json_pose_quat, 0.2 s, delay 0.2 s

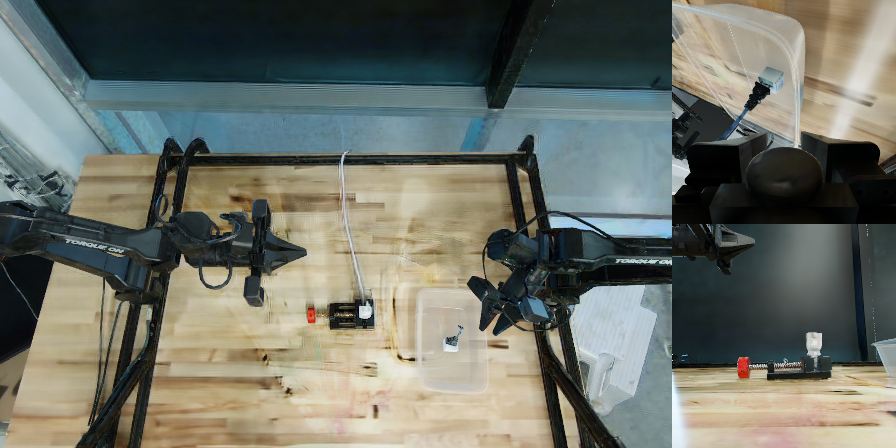R 163 93 92, 44 62 -64, -87 11 -49, 33. Camera 462 305 1038, 2 -42 -91, -100 -1 -2
{"arm": {"position": [0.163, 0.093, 0.092], "rotation": [0.419, -0.663, 0.618, 0.056], "gripper": 0.033}}

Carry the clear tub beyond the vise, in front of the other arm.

{"arm": {"position": [0.161, 0.092, 0.091], "rotation": [0.412, -0.686, 0.597, 0.060], "gripper": 0.034}}
